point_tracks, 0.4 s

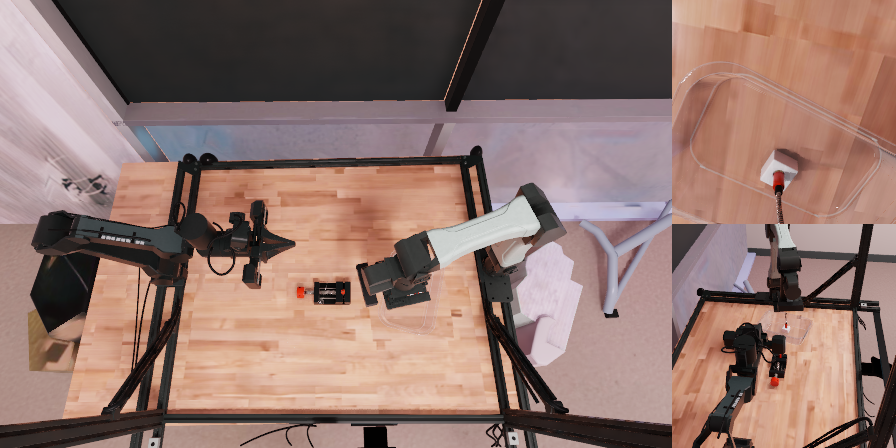R 195 144 946, 2 38 93, -22 -90 37, 62. Camera 1067, 0 -39 -92
0: (425.3, 270.1, 0.835)
1: (421.1, 299.8, 0.930)
2: (411.1, 267.3, 0.961)

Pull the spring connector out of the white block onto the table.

0: (425.9, 272.2, 0.838)
1: (425.9, 301.2, 0.934)
2: (415.5, 268.4, 0.965)
